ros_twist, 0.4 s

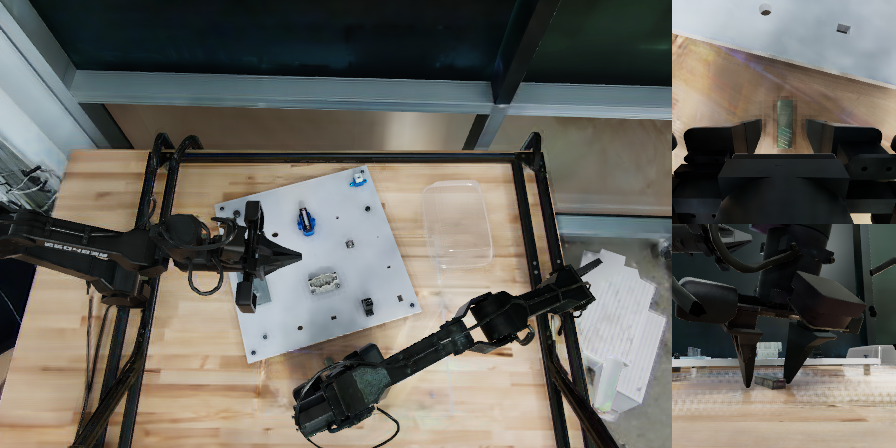R 478 155 14, 21 -35 -91, -85 -53 1, 46. Camera 467 292 1049, 1 -41 -91, -100 -2 0

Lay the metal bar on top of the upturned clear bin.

twist: {linear: {x: 0.000, y: 0.000, z: -0.002}, angular: {x: 0.00, y: -0.02, z: 0.00}}
gripper: {position: 0.000}
